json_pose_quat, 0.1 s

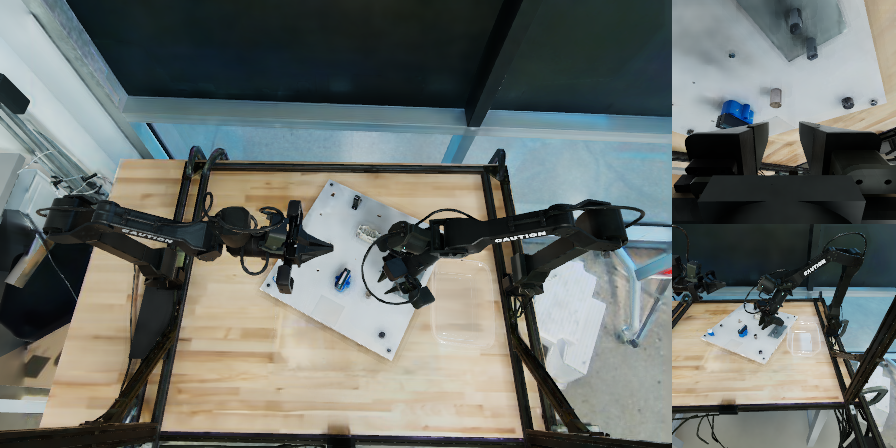R 356 32 103, 54 28 -80, -47 88 0, 29. Camera 472 307 1023, 1 -43 -90, -100 -2 0
{"arm": {"position": [0.356, 0.032, 0.103], "rotation": [0.310, -0.229, 0.920, 0.075], "gripper": 0.029}}

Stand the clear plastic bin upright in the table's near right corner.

{"arm": {"position": [0.339, 0.031, 0.113], "rotation": [0.249, -0.323, 0.907, 0.103], "gripper": 0.030}}
